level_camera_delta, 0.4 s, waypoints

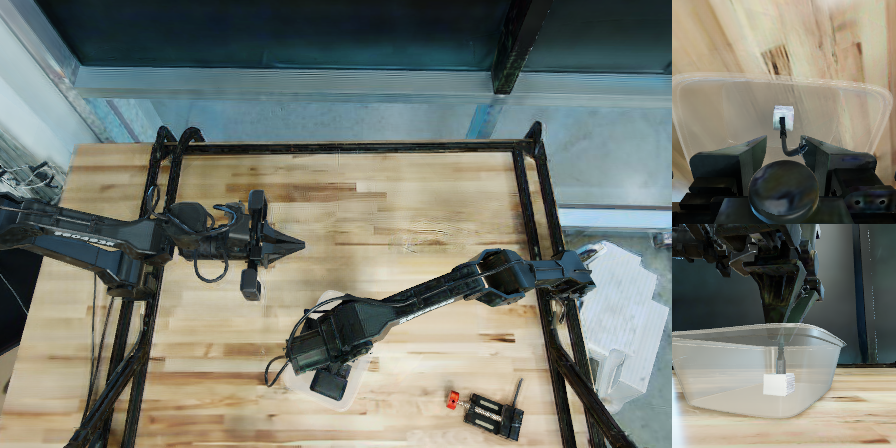R -14 959 164, -12 99 5, -35 0 -94, 36. Camera 1032, -2 91 42, 100 2 0

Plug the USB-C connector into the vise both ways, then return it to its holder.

R499521500500500499485
